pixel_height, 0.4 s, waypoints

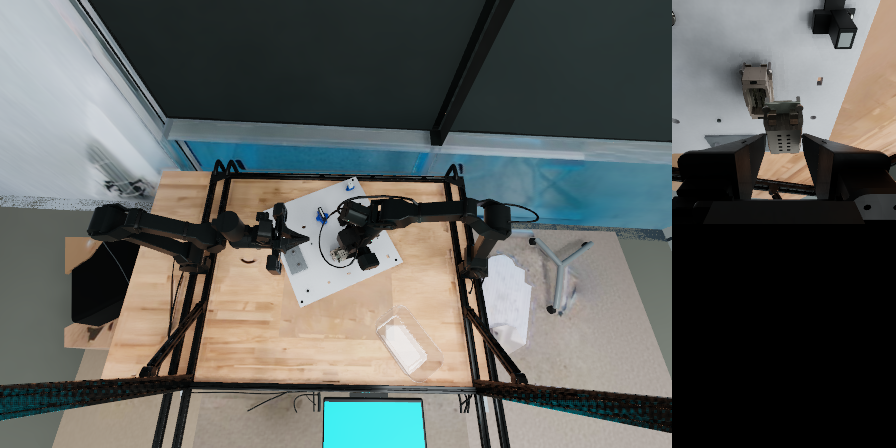R 45 930 330, -46 87 -20, 39 -1 -92, 33. Camera 1051, 1 91 42, 100 -1 0

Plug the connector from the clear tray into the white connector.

R344248117500500501467
